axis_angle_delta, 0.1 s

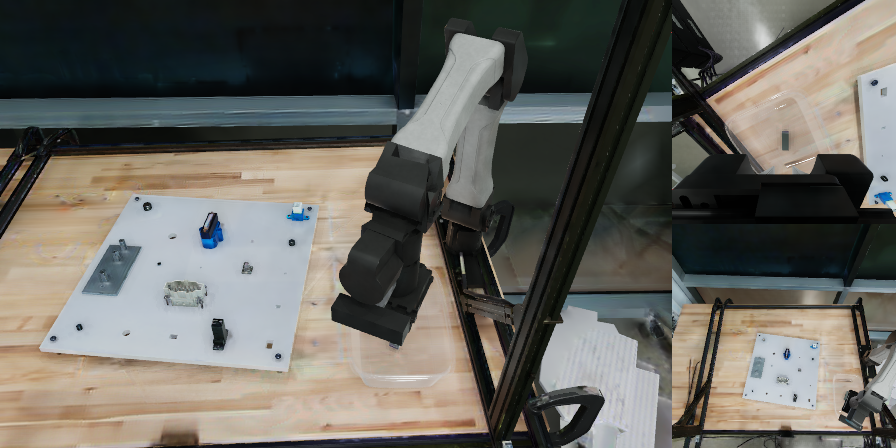R 144 207 103, -1 -1 -100, 89 -47 -1, 27. Camera 260 744 727, -3 -75 -66, -100 4 0

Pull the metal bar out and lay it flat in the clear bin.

position: 0.2 0.2 0.2; rotation: 0.53 -0.85 0.01 0.9; gripper: 2.7
